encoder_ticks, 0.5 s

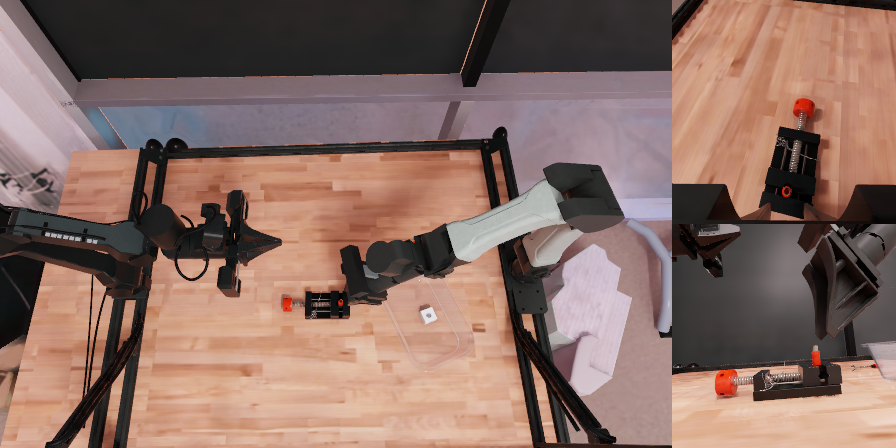R joints 9 92 49 3 -1 -1, 403 66 78, 75 14 -65, 18 -98 1, 28. Camera 448 340 1055, -2 -41 -91, -100 2 1
2150,3098,2608,2082,2035,2035,28

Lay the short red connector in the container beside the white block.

2150,3185,2604,2204,2037,2042,28
